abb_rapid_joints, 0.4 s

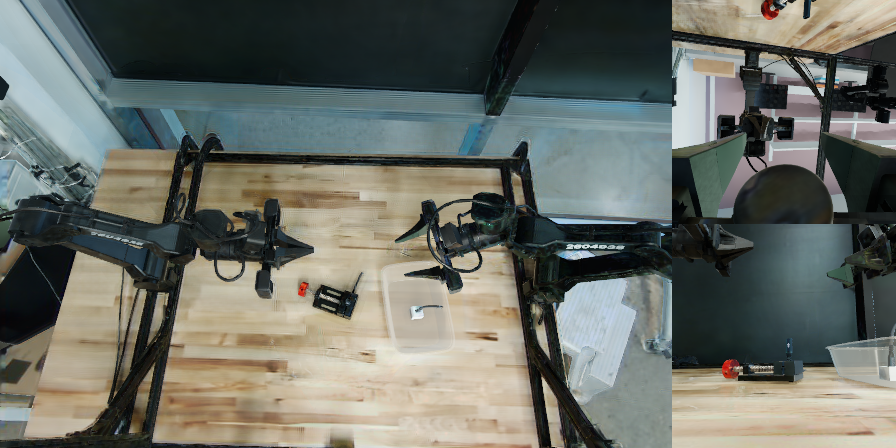R joints -14 59 29 14 -27 -12, 346 -5 226, 94 24 -24, -26 96 -7, 69. Camera 471 300 1057, 2 -41 -91, -100 -3 -1
MoveAbsJ [-13.7,58.7,28.6,14.2,-27.1,-11.7], vmax, fine, tool0;
g_MoveTo 68.7;

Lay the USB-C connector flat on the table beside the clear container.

MoveAbsJ [-23.1,64.7,34.7,-4.9,-47.1,-34.3], vmax, fine, tool0;
g_MoveTo 56.3;
